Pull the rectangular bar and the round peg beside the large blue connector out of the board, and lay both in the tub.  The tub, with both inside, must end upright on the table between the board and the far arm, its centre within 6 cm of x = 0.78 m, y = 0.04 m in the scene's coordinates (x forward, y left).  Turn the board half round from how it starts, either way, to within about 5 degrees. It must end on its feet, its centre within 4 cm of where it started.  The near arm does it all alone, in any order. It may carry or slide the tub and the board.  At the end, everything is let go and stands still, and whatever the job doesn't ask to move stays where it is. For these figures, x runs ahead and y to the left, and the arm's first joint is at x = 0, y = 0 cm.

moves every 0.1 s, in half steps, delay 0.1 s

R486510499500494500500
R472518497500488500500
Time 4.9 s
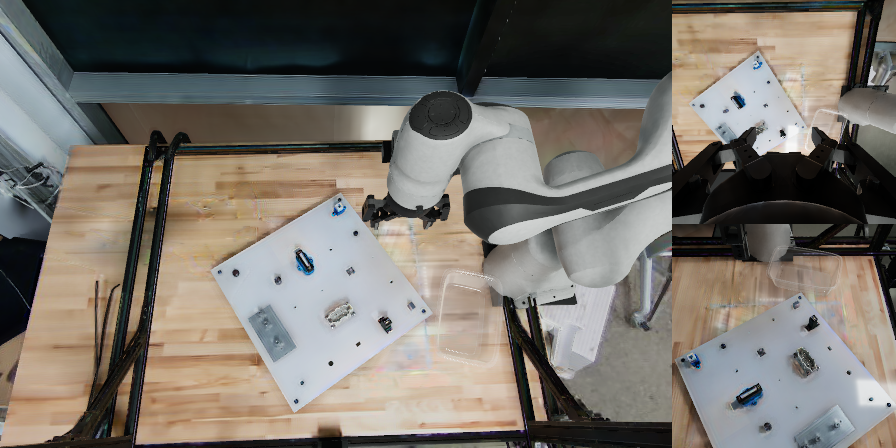C566 R530685339501600501600499502085e647601340

R436542493500472500493
R409564490500460498493
R377588485500448496488
R355604485501440494493
R341612485501436494489
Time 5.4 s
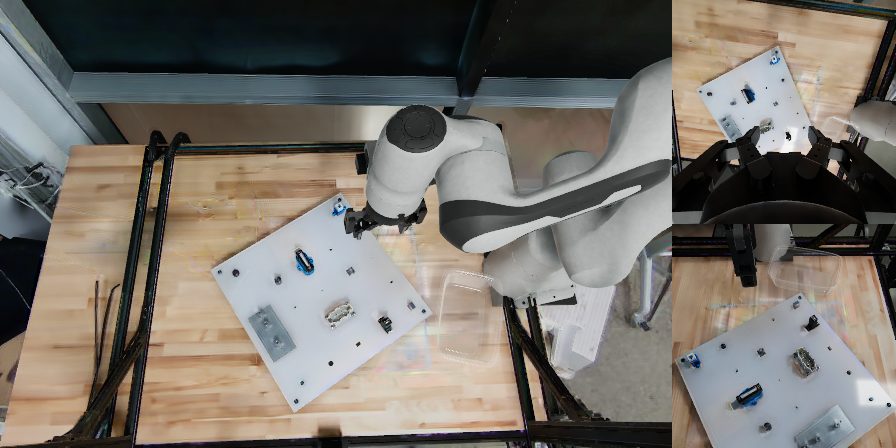C566 R519692337497600500598502520073e635597341

R334618487501432492494
R331618486503432492489
R331618486503432494493
R329618484502432496489
R331620482500432496493
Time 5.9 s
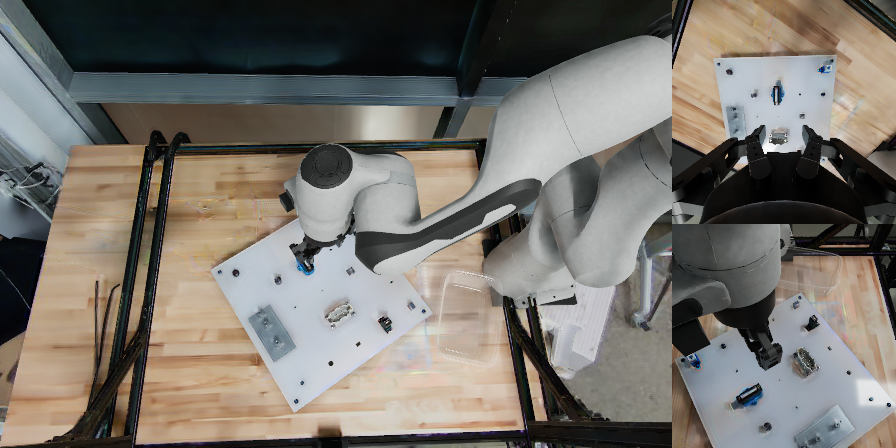C566 R492711334498600500582501558056e600595340

R351624484498434496490
R371628484498436496494
R409612488498450498494
R439596490498462498500
R463560492496476498500
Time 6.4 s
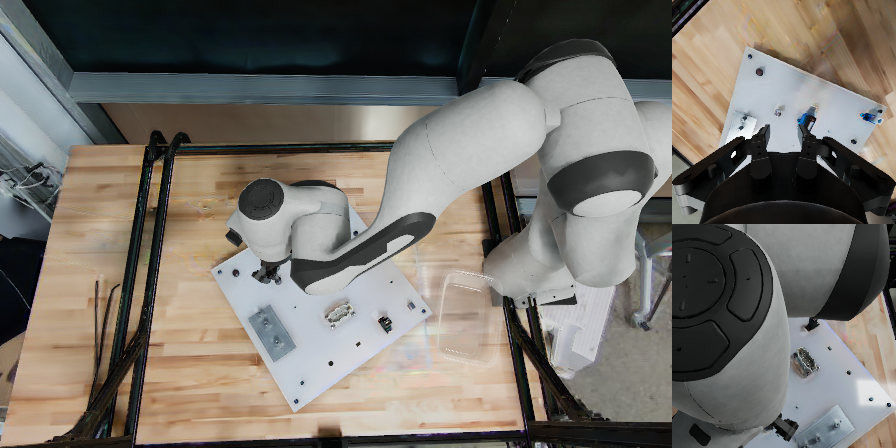C566 R471731333500600501555499584043e572604336

R477532494496486500500
R485512494496492502500
R488504495496494502500
R490504495
R492506495
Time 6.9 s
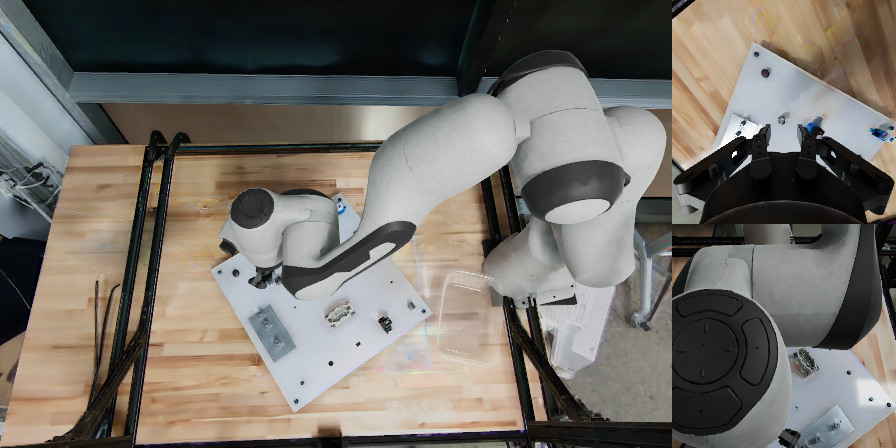C566 R468736332500600501548499588042e566608336

R494506497
R496508498
R496508498
R498506498
hold
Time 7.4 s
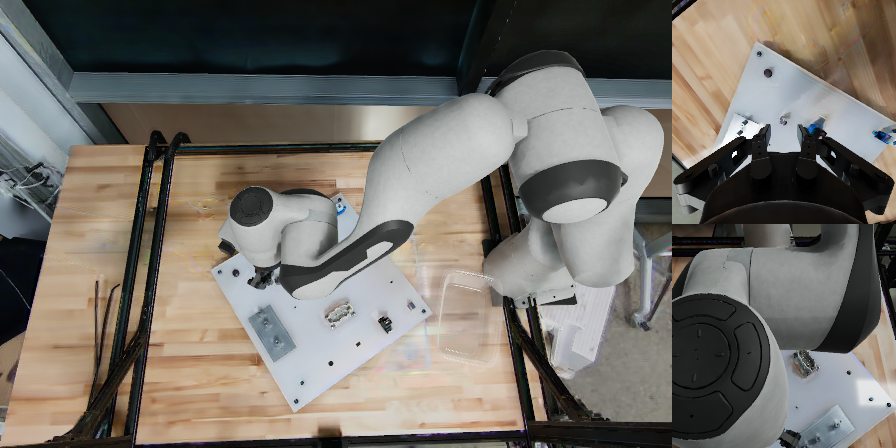C566 R467736332500600499547500588042e565608336

hold
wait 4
R504514500
R504530500
R506550499
R508566499
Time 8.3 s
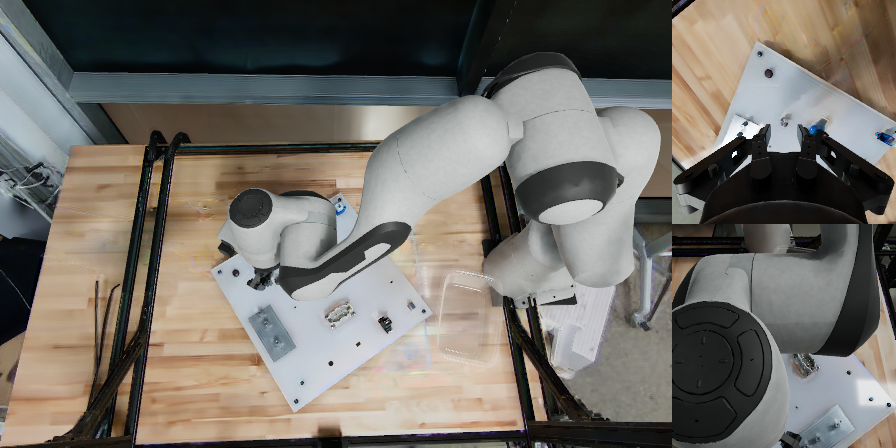C566 R466738331500600499547500588042e564609336

R508566499
R508560499
R508542499
R506526499
R504512500500502500486
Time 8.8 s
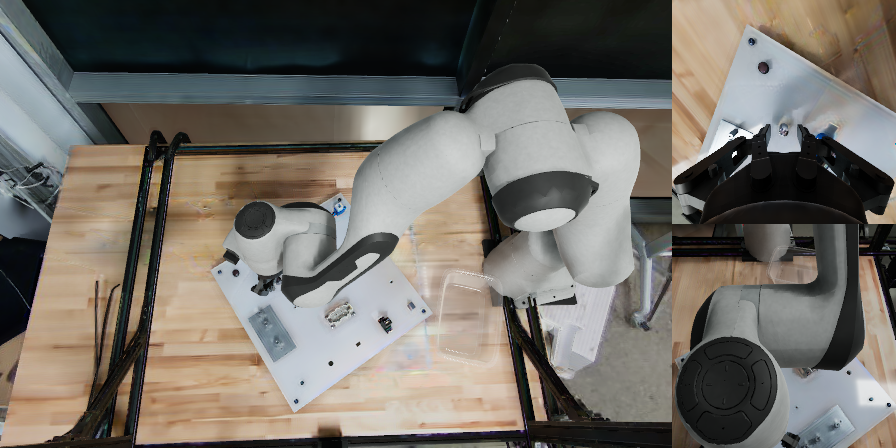C566 R467749331501600500547500588042e559613336

R504502500500502500486
R504500500500502500490
hold
hold
hold
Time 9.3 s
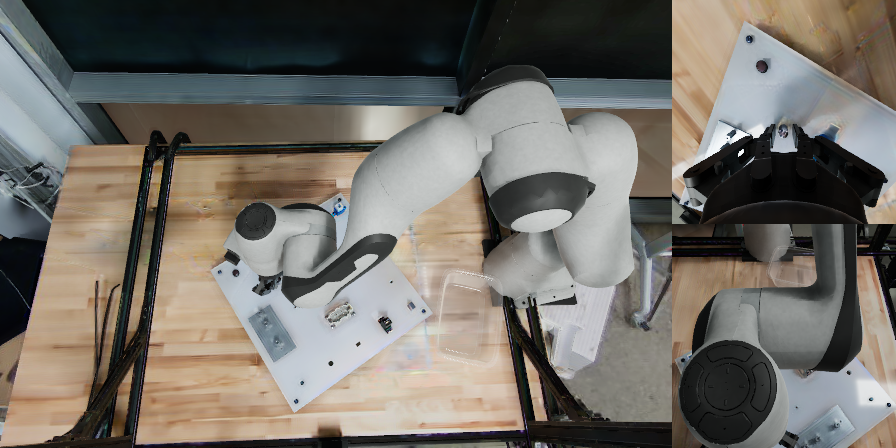C566 R467750331501600500547500588028e558614336

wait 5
R502500498500500500472
R502498498500500500472
R502498498500500500476
R502498500502500500484
R502498502502500500485
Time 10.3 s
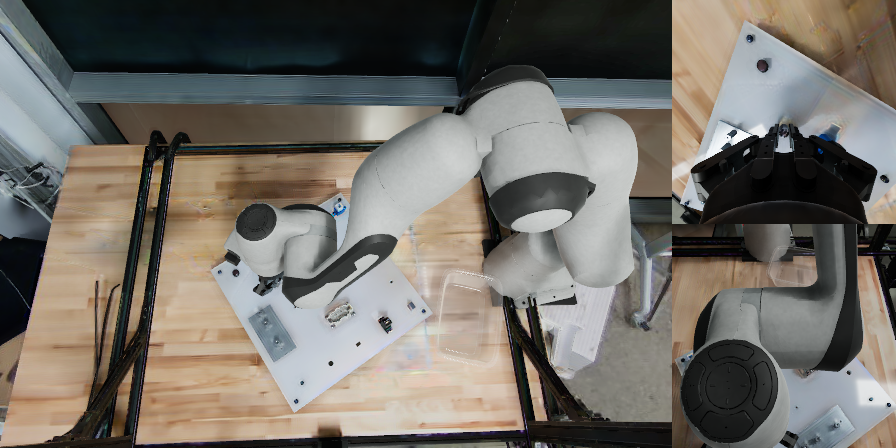C566 R467750331500600499548500588015e558614336

R502498502502500500485
hold
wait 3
R502486502
R502472500
R502456500
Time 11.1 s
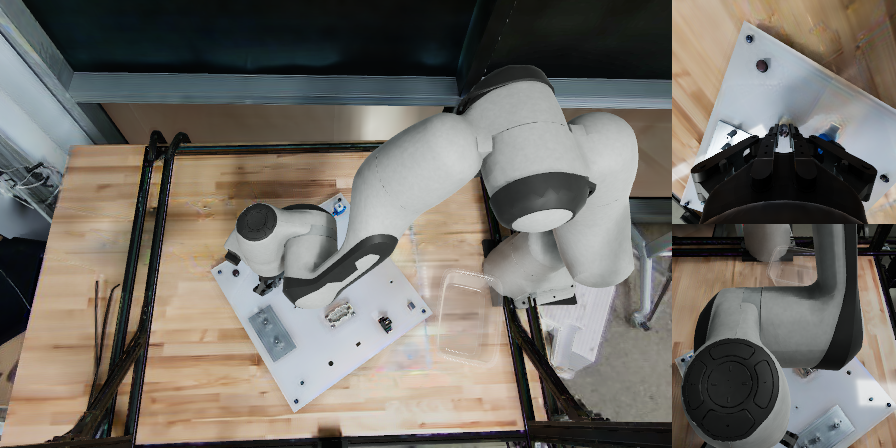C566 R467750331500600500548500588015e559613336

R502444500
R502434500
R502428500
R508408501
R514390499498498496490
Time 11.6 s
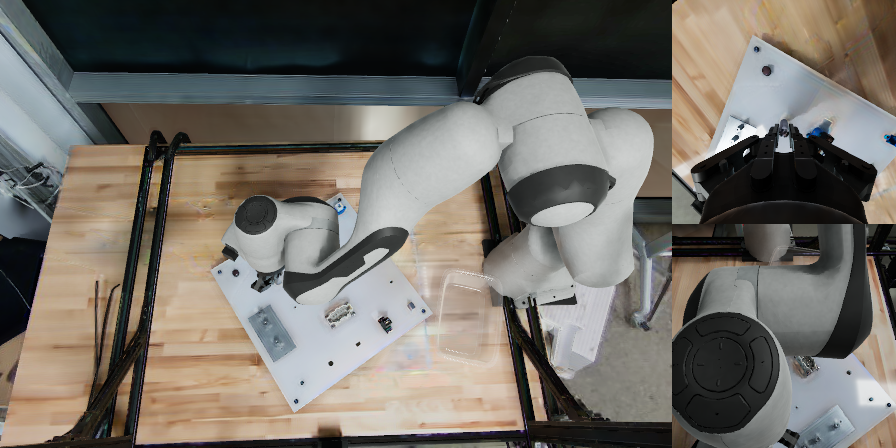C566 R467741331499600500548501588015e564609336

R559390494495492487490
R602396489492486481490
R645434483488480477490
R671468476485476472490
R686494473485474470490
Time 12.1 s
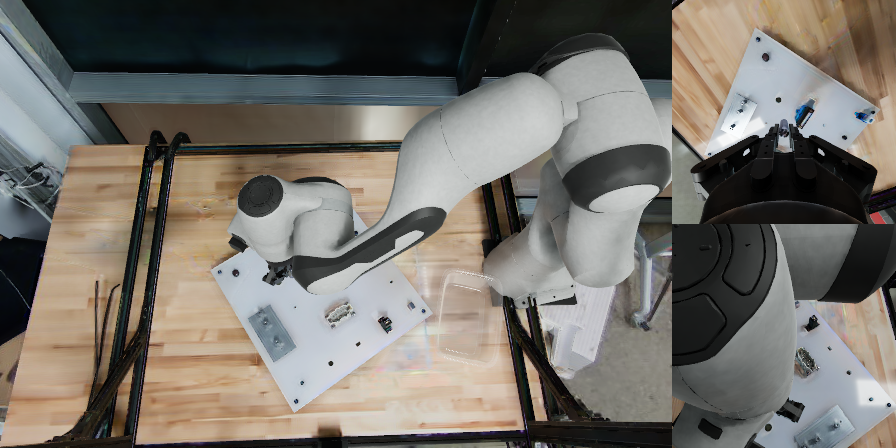C566 R479725330507600498544499590015e577601337

R688506474483472470490
R686506473483472470490
R682502473483472470490
R680500473485472470490
R678498470485472470490
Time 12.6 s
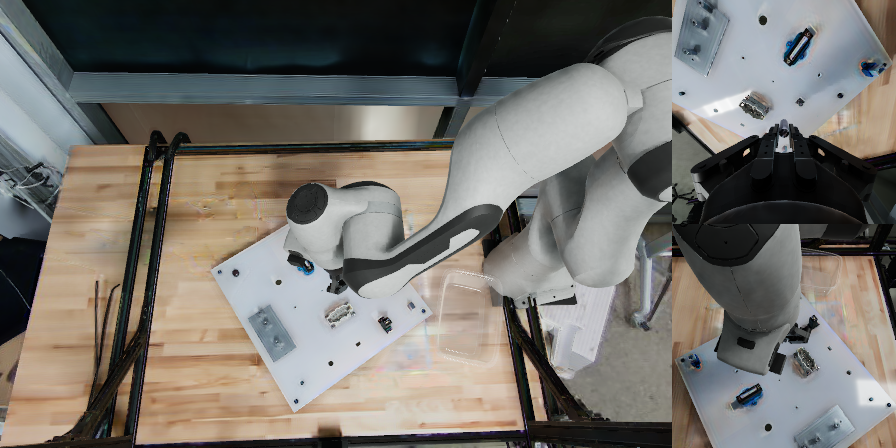C566 R513728326526596495529497596015e592596338

R678496469485474470490
R677496466485474470490
R675496466487474470490
R675496466487474470490
R660496467489474473490
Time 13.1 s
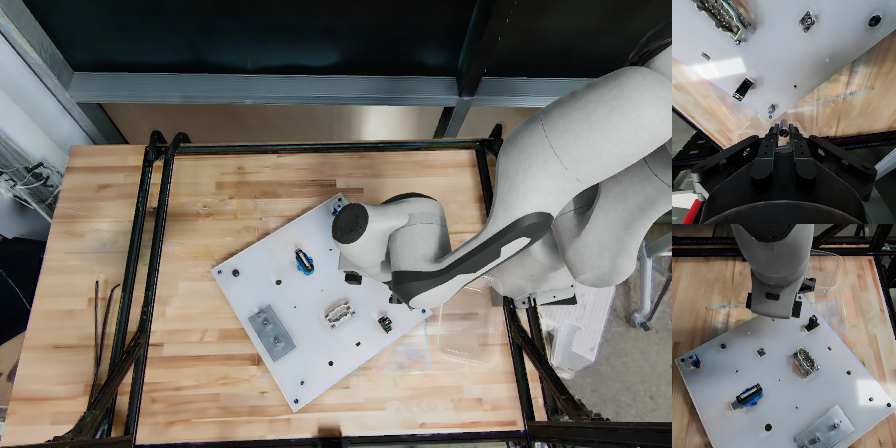C566 R545730323546589497514496599015e605594338

R646494467489476475490
R614492472490482481490
R585490475490486485490
R548486479491490491490
R524484480490494495490
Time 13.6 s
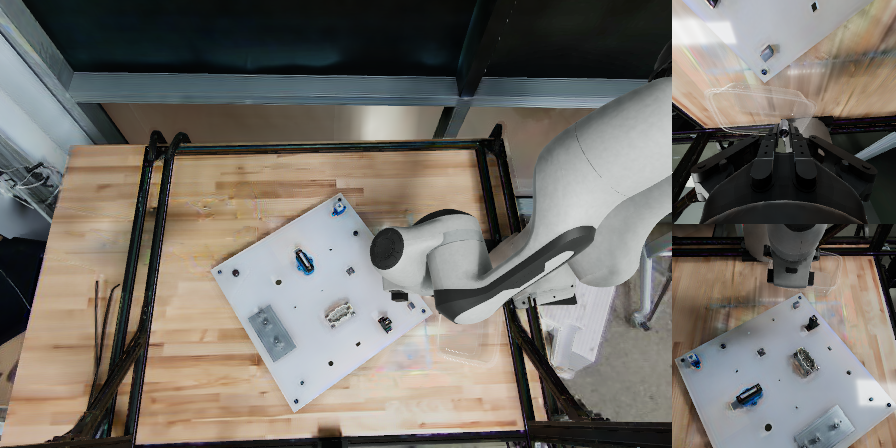C566 R569732320557582502503496600015e614593338

R508484481490496497490
R504484480490496497490
R502484480490496495490
R502486480490496495490
R500488484492498495490
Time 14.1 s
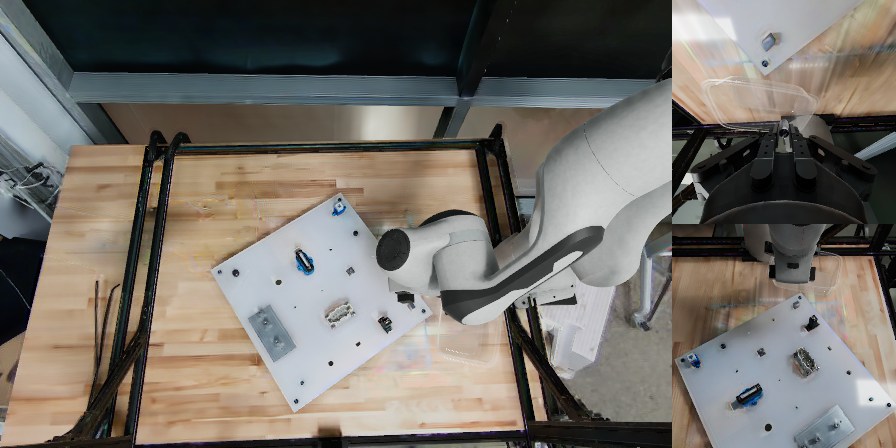C566 R571732320558582501501498600015e616593339

R497490488
R495492493
R494496495
R496498500
hold
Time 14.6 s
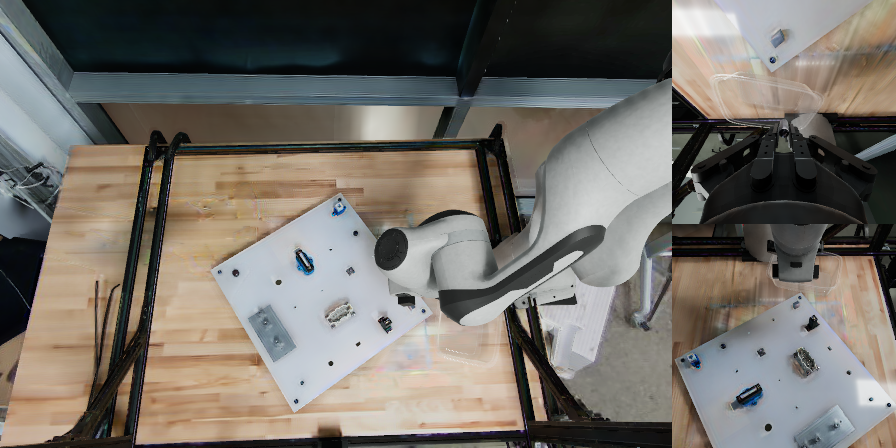C566 R571730318559581499500500600015e617593339

hold
hold
hold
hold
hold
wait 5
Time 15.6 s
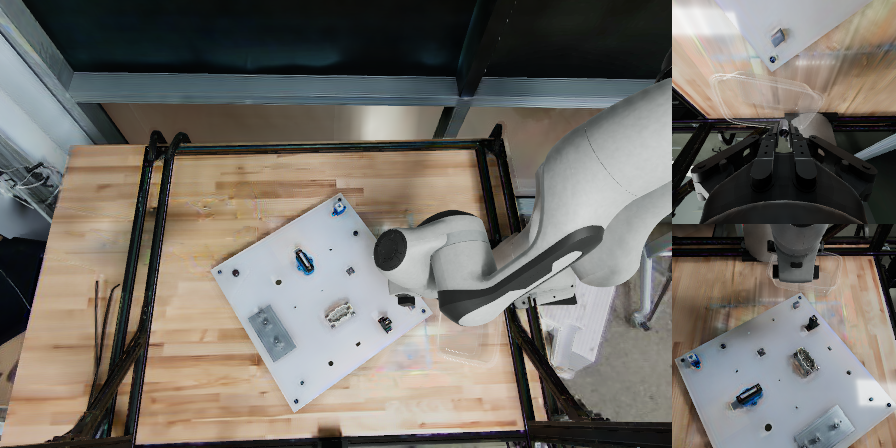C566 R572730318559580499500500600015e616593338

hold
R502512500
R506524501
R516552498
R524576497500504502490
R533594495
R539600494
R531586495
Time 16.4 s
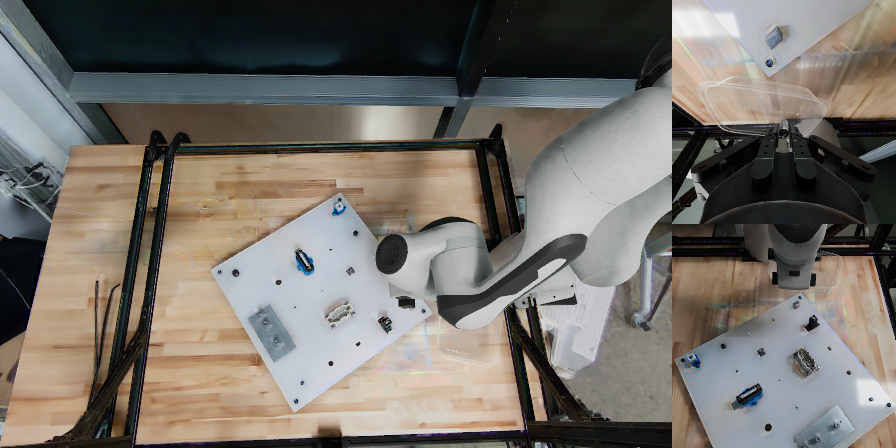C566 R574739318559580498503500600015e609593337

R521570496
R510546497
R504528496
R501514494498500504521
R499508494497500506521
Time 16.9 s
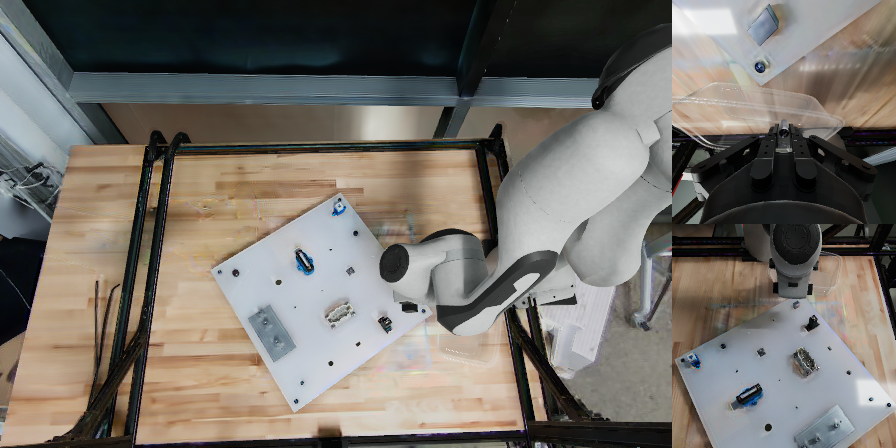C566 R577748318561579499503499600015e597595334

R497506494497500506521
R500504496499498506512
R502504498
R506502501
R506500501
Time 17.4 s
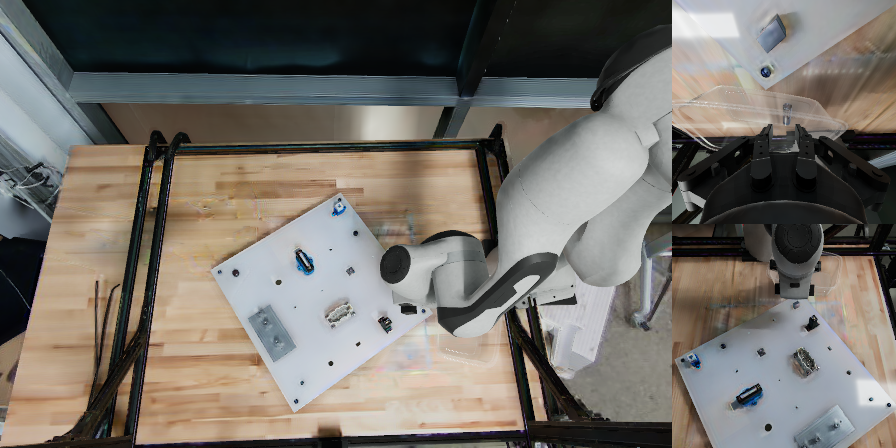C566 R576749317559581498502500600036e597595334

R506500503
hold
hold
hold
hold
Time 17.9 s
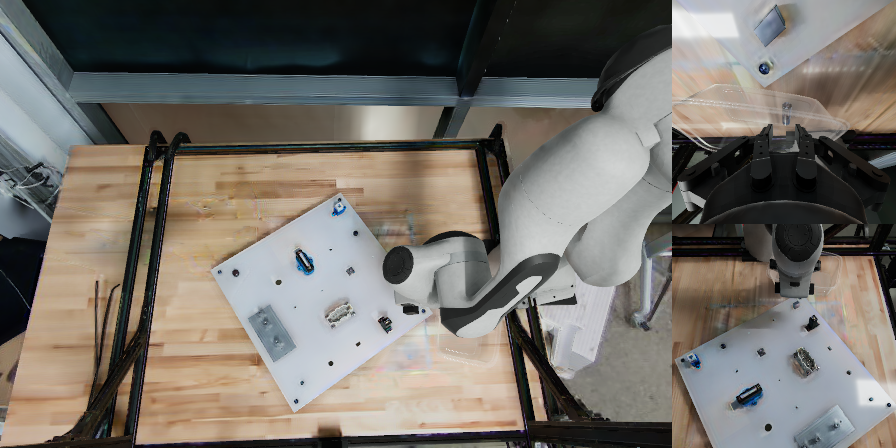C566 R577750317559581499502500600036e597595334

R492482501500502502500
R488468503500502504500
R473432507501500512500
R463400512500500518500
R427388510501480530500
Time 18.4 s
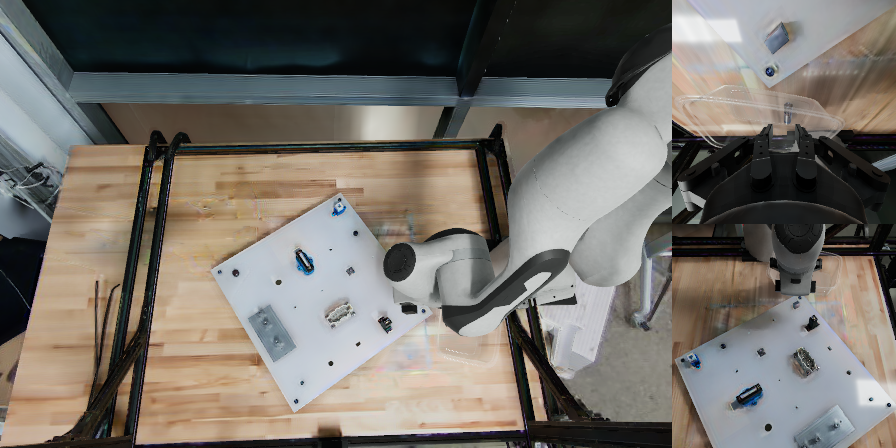C566 R574746316556583498502501600036e603594335

R394386511502464540500
R377414505499446546505
R372444497495432546505
R390486494492426541500
R408520494490428537500
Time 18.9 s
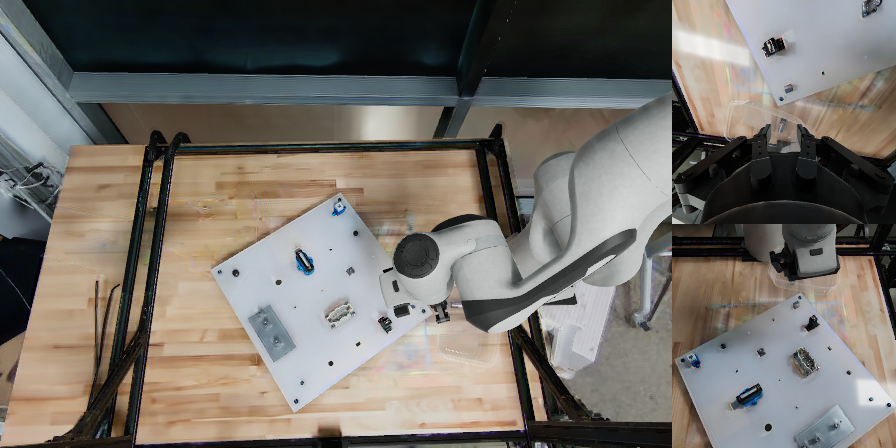C566 R555730316529596506474502597041e624594340

R440540500491440527500
R467550505494454517500
R487542509497472508500
R495528510500484502500
R495516510502490498500
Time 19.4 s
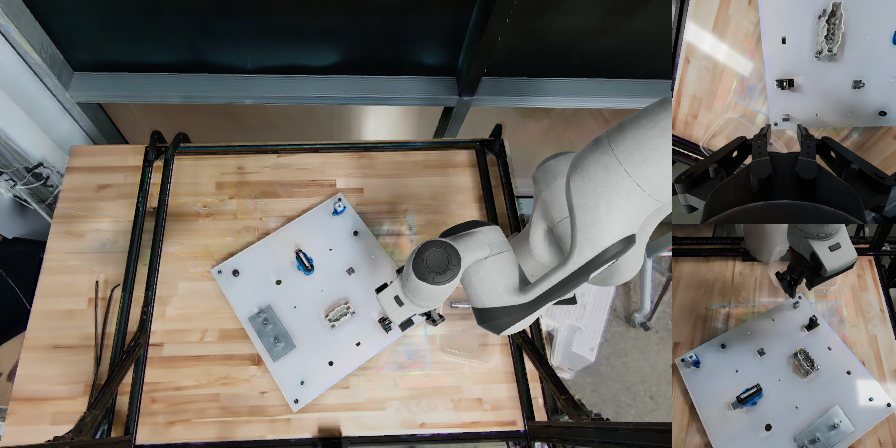C566 R545735314510599506446500584041e622594340

R493510507502494498500
R493508507
R493508507
R493508507
R494506503
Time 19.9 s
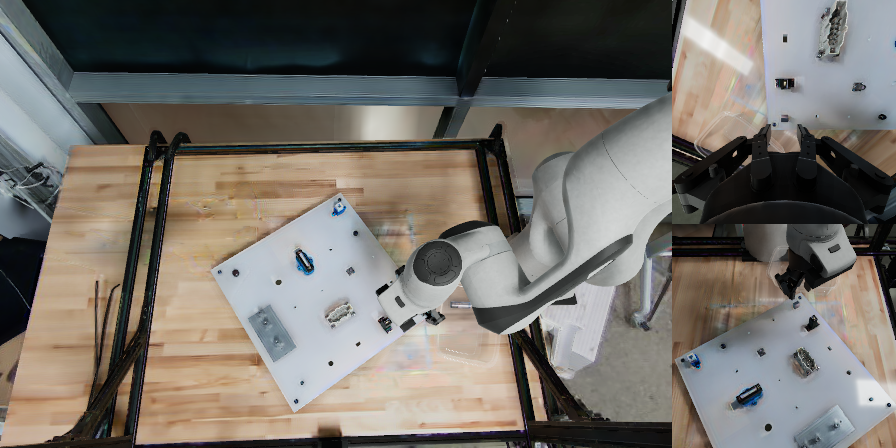C566 R545736315509599507444500583041e621594340

R494502501
R494500497
R494498497
R498496498
hold
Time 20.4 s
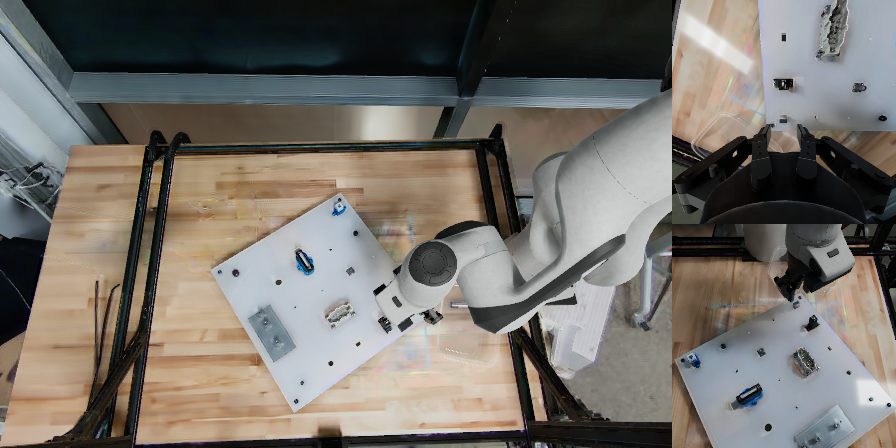C566 R545737315510599507443500582041e619593339

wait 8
R504514502
R506530503
R510550503
R510570505
R508574505
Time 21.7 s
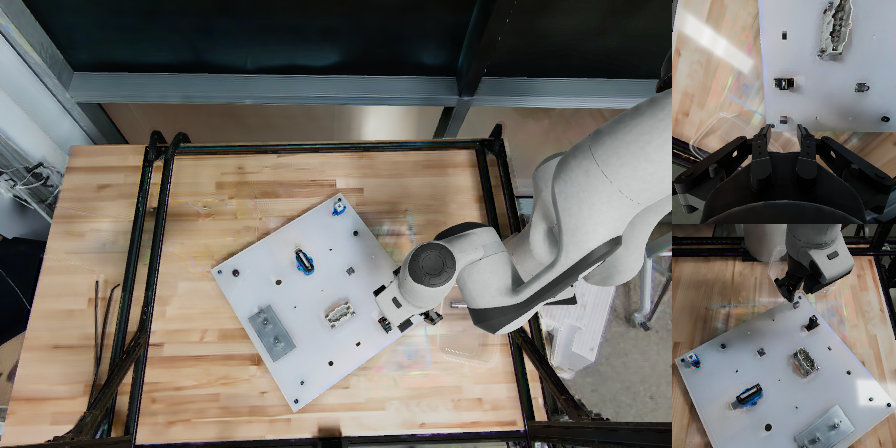C566 R545739315511599507443500582041e616593339

R506570505
R502556504
R498542504
R496528504500504502487
R494518503500504504487
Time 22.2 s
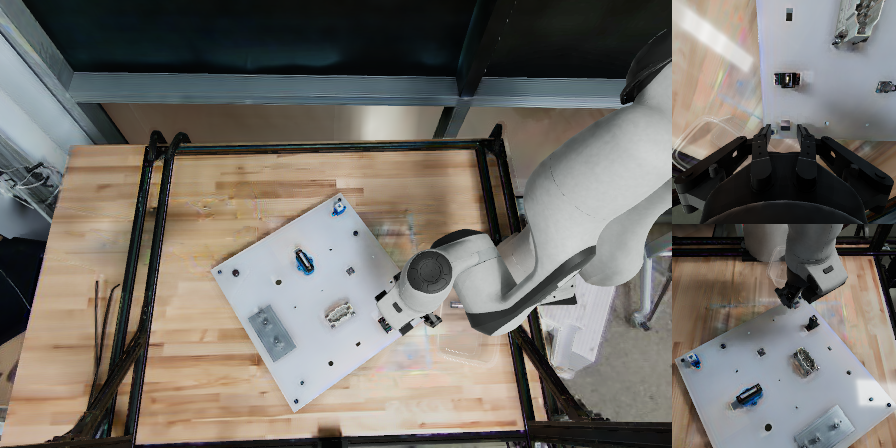C566 R547748316512599507442501581039e606593336

R492512501500504504491
R492508501
R492508501
R492508501
R494508501
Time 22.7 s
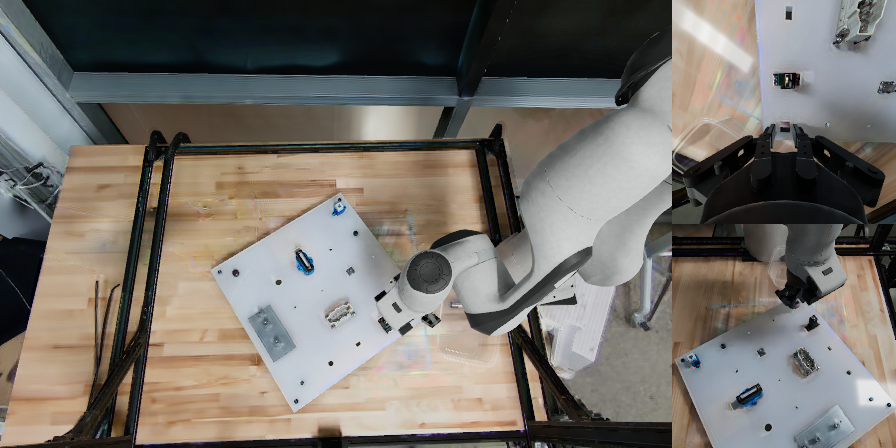C566 R547748316511599507442501582028e604594335

R498508502
R500506500
hold
R502500498500500500472
R500498498500500500472
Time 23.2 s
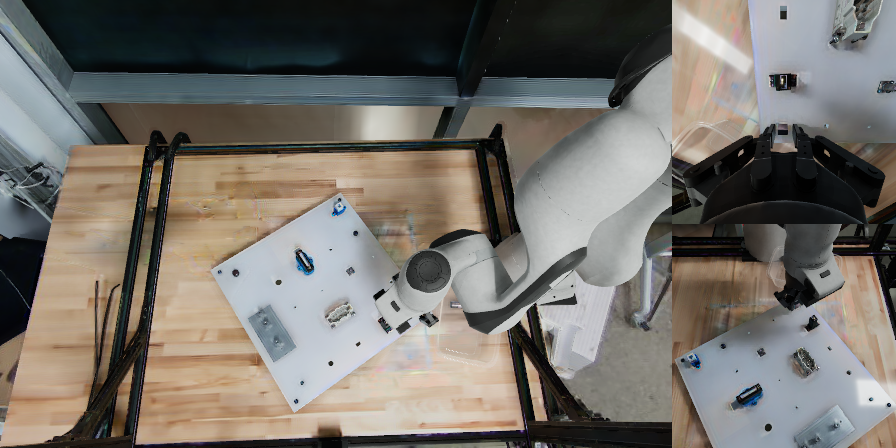C566 R546750316510599507443500582026e602594335

R500498498500500500476
R500498500500500500484
R500498500500500500485
R500498500500500500485
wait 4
R500484500
R500472500
R500456500
R500442500
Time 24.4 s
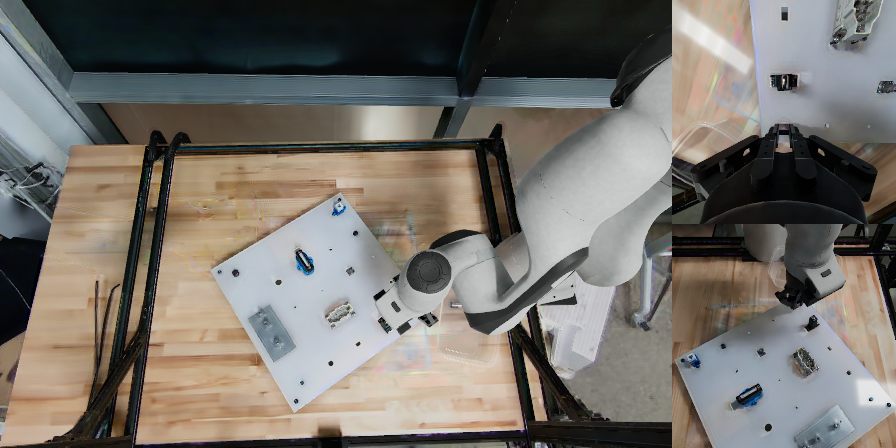C566 R546749316510599507443500582016e604594335

R500432498
R502426498
R513410491503508492490
R524398484505516486490
R548408469511536471490
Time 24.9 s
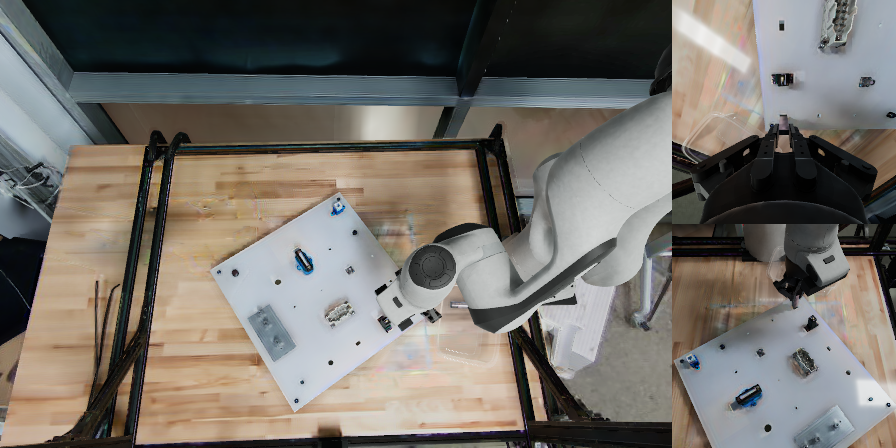C566 R546739317512599509446499584016e616593338

R567426453516550459490
R580458444517558450490
R585486441516562441490
R581504442512562439490
R572514445508560439490
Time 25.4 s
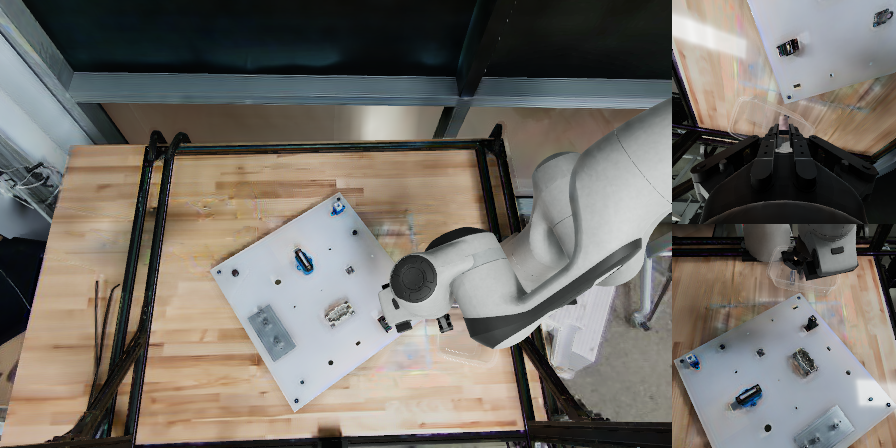C566 R558728311538592510475500597016e621594339

R555514454503548448490
R538510464500536458490
R521502476499524472490
R508496483498514482490
R503492486497508490490
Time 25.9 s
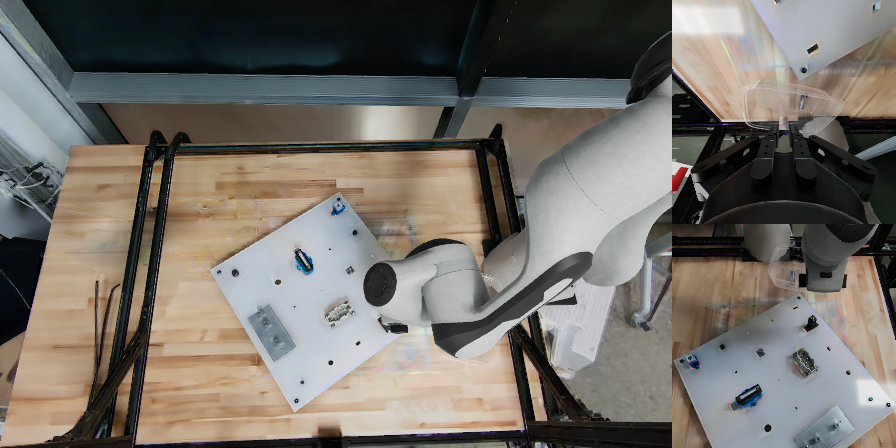C566 R568731305560580501500499600016e607593335

R501488488497504492490
R503488488497504492490
R503488490497504494490
R501492492497502494490
R501496494
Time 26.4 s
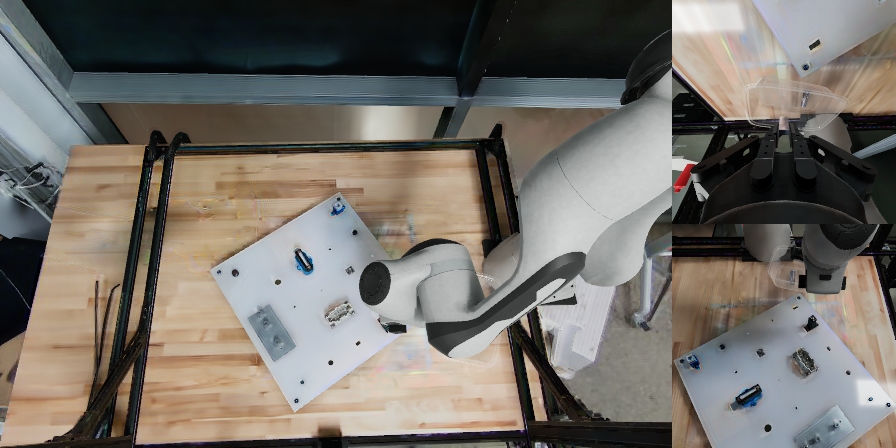C566 R568730304563578499502499600016e605594335

R500500496
R502502496
R502502496
hold
hold
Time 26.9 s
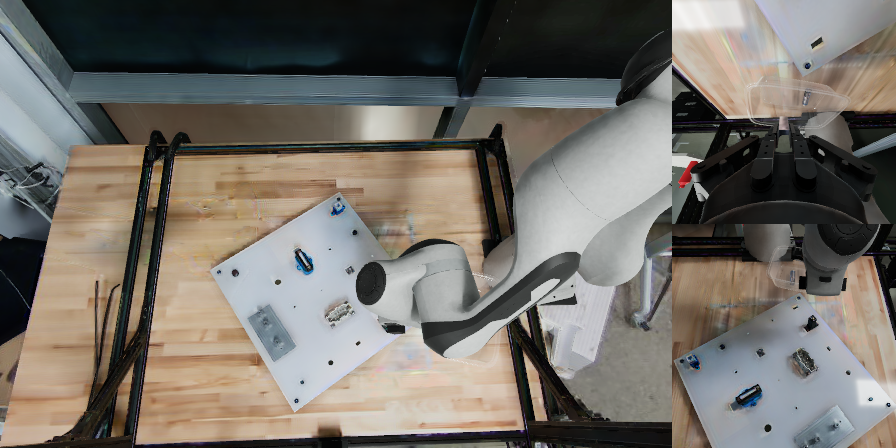C566 R568730304564577498503500600016e604594335

hold
hold
hold
R504512500
R510524499
R523550496
